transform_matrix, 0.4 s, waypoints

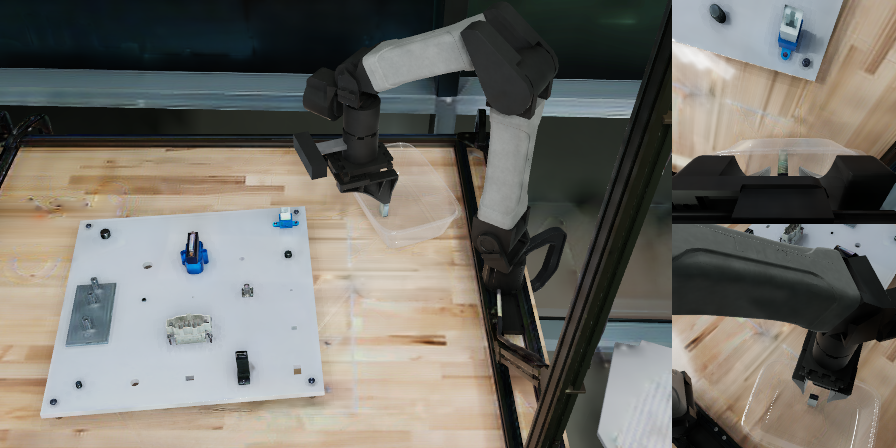R 187 -168 59, 1 1 -100, 35 -94 -1, 43. Camera 263 831 926, 0 -73 -69, -100 0 0
matrix: 0.935 0.354 0.012 0.187 0.354 -0.935 0.011 -0.168 0.015 -0.006 -1.000 0.059; gripper: 0.043

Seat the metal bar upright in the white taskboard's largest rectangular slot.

matrix: 0.935 0.355 -0.001 0.182 0.355 -0.935 0.020 -0.165 0.006 -0.018 -1.000 0.051; gripper: 0.042
